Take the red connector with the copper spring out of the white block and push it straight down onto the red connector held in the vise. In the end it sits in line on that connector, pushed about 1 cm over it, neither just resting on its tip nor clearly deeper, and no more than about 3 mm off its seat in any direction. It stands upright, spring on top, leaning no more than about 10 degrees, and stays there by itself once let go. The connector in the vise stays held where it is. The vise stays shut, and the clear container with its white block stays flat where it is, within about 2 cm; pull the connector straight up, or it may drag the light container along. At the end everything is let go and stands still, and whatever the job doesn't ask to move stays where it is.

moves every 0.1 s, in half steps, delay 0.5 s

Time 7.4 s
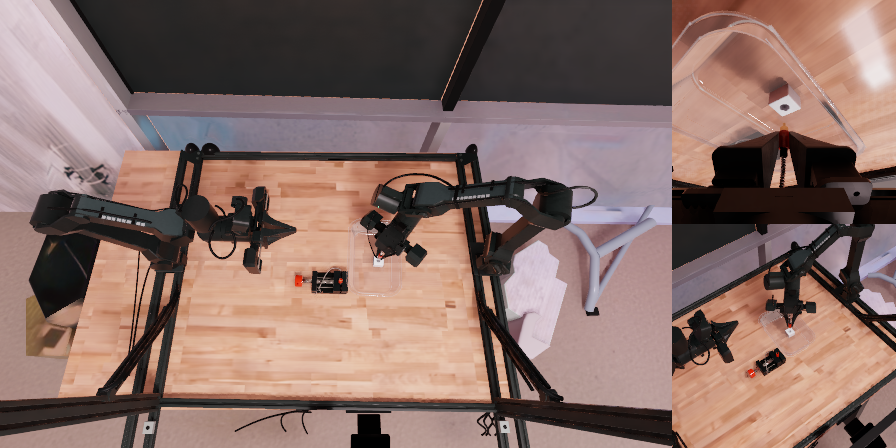C566 R538739332466586462575501434010

R421508452497492502491
R433514458497492502491
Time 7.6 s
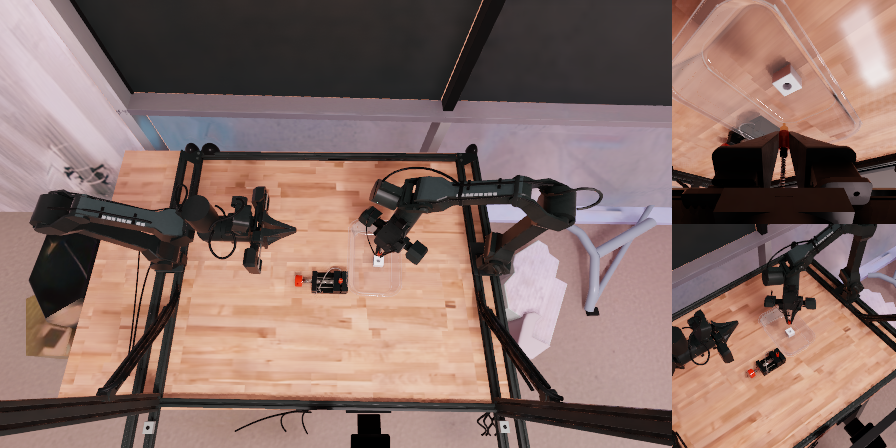C566 R535730330467586461577500436010

R458524472498494501491
R475526484500496503491
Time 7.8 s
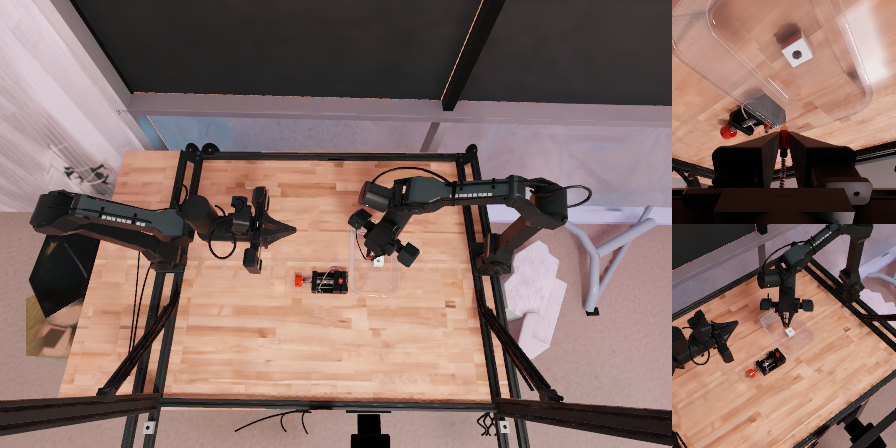C566 R526726324467585459579500438010

R491522494
R497516500
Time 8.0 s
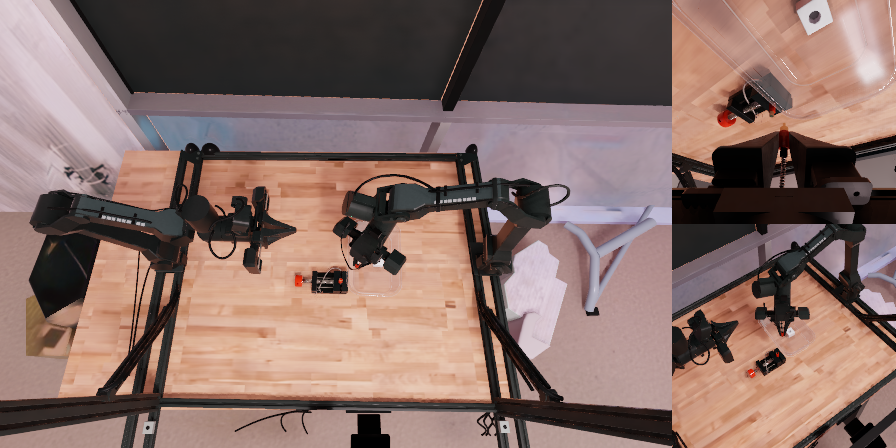C566 R519727320468585457580500440010

R500506500
hold
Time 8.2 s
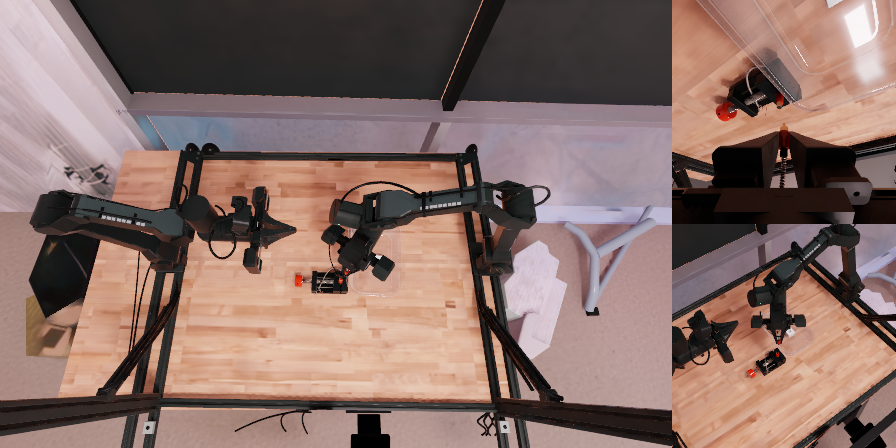C566 R513729316469584456582500442010

hold
hold
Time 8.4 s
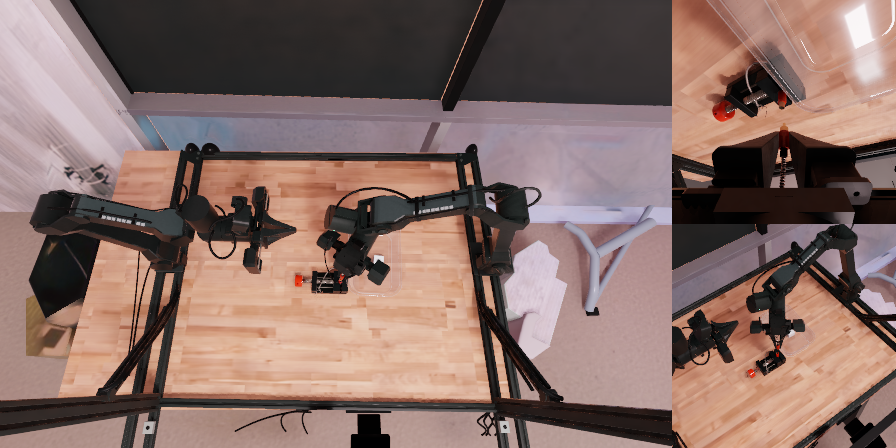C566 R511733315469584456582500443010

R498500501
R497504500
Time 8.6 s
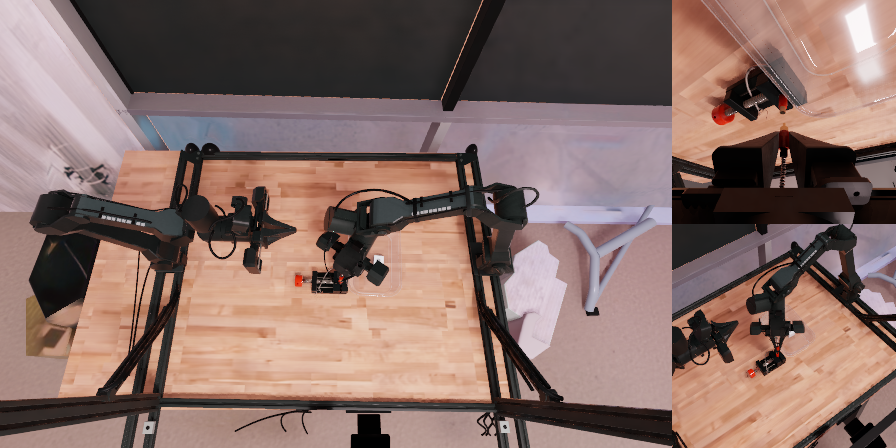C566 R511734315469584456582500443010

R497506500
R497508500
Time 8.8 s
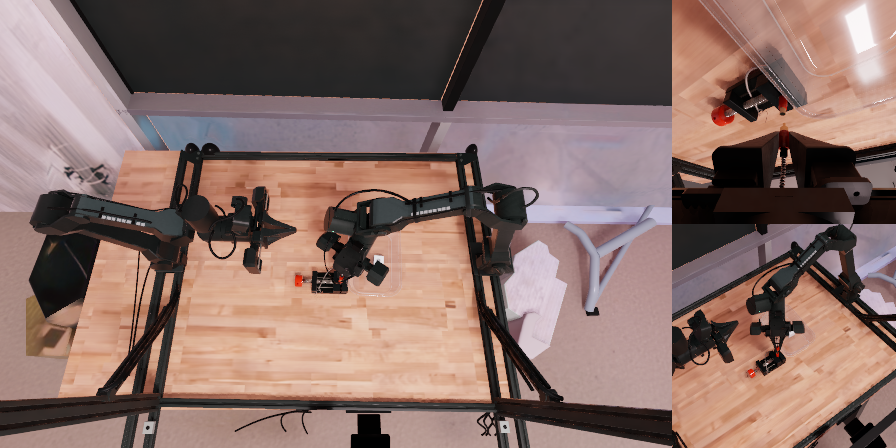C566 R511734315469584456582500443010

R501508502
R504510505
R504510505
R502508503
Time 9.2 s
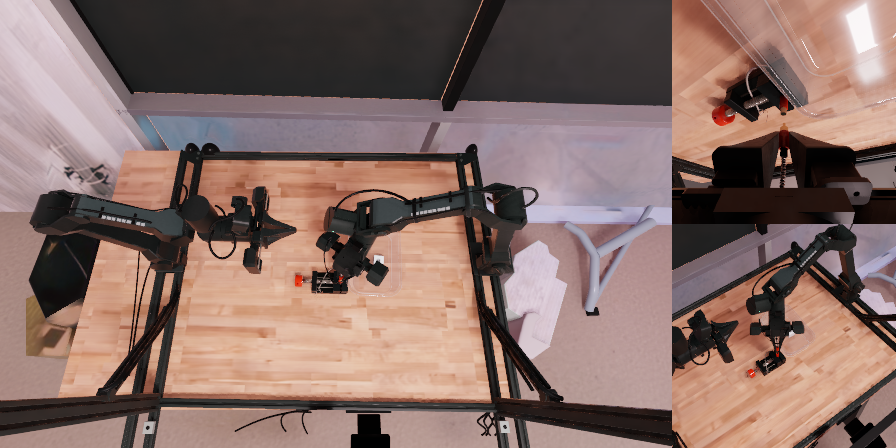C566 R511735315469584456582501443010

R503510500
R500510500
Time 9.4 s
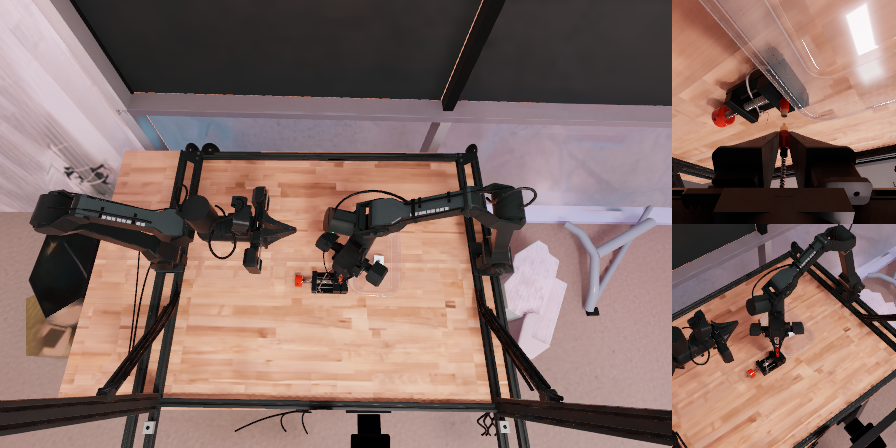C566 R511735315469584456582501443010

R499512498
R502514499
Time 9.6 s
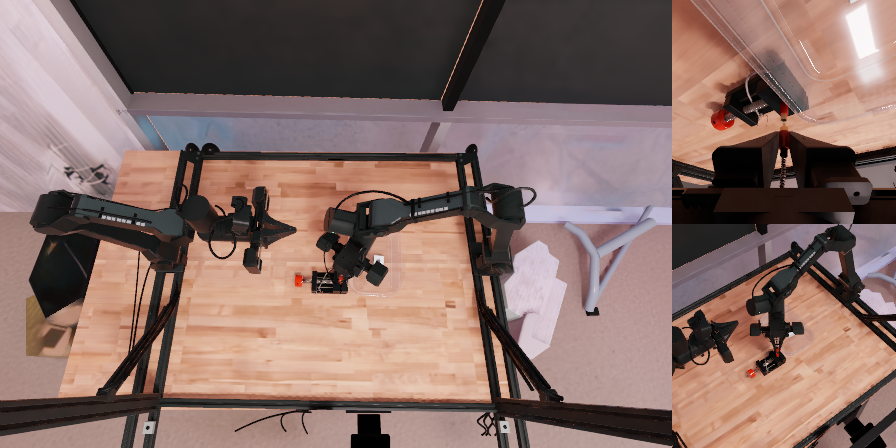C566 R511736316469584456582501443010

R502514499
R500512500
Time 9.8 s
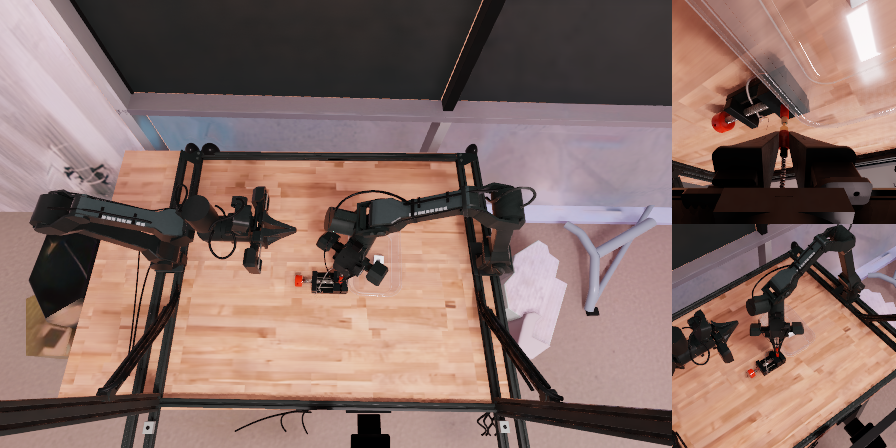C566 R511737316468584456582501443010

R500508500
R500504500
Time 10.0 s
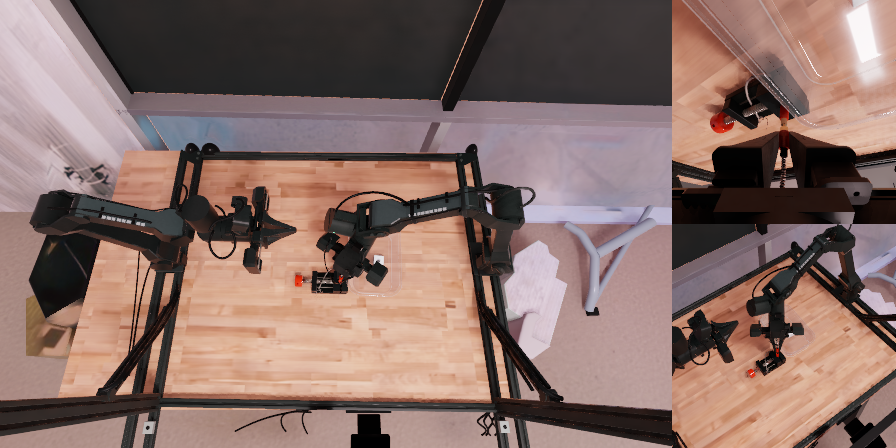C566 R511738316468584455582501443010

hold
hold
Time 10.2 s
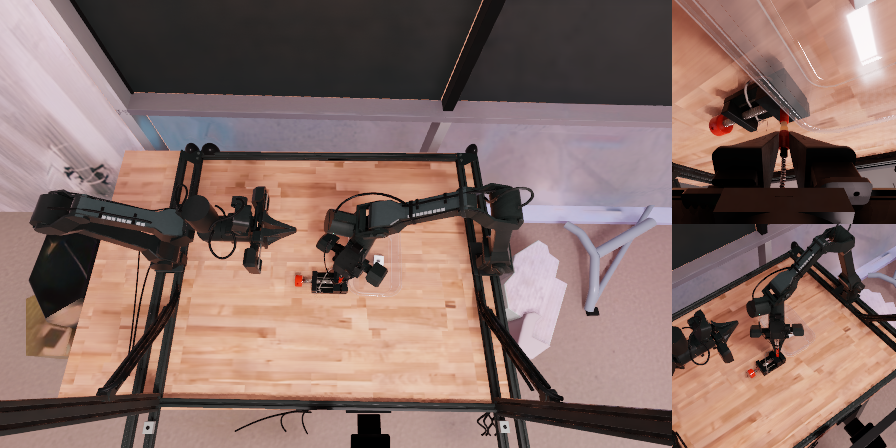C566 R511739316468584455582501443010

R500500500499500498514
R502502499499500498514
